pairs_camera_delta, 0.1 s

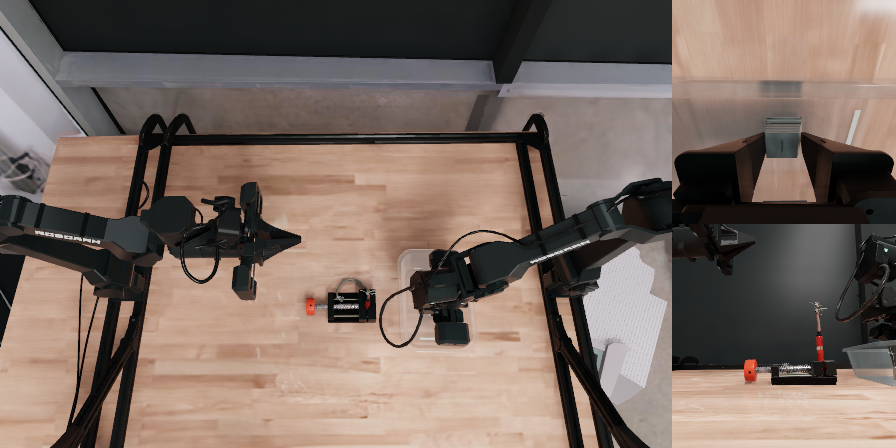R 207 170 1012, -20 41 89, -1 91 -42, 30. Camera 1012, 0 -41 -91

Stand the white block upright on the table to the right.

position x=+1 y=+1 z=+1 grip=-30
